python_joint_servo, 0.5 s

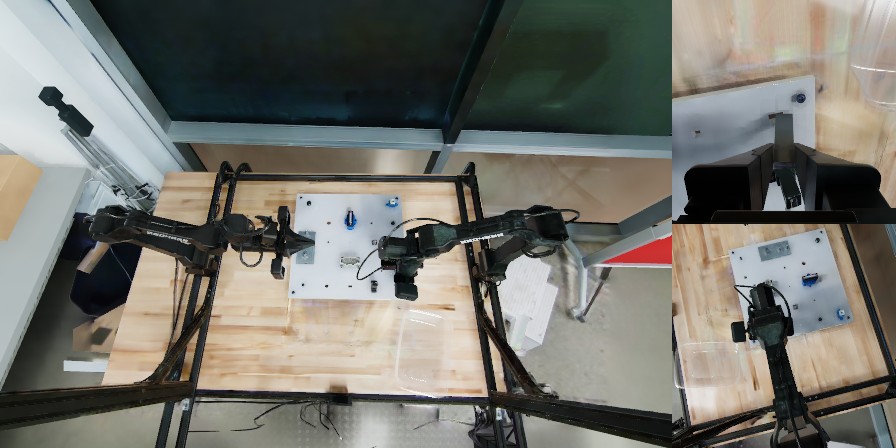R joints 1 86 54 -45 -14 9, 291 50 76, 20 25 -95, 7 96 27, 16. Camera 456 298 1015, 3 -42 -91, -100 -3 -2
arm.servo_j([0.025, 1.508, 0.946, -0.791, -0.247, 0.151])
arm.gripper.move(0.016)

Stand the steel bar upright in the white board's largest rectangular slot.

arm.servo_j([-0.013, 1.545, 0.954, -0.772, -0.252, 0.111])
arm.gripper.move(0.000)
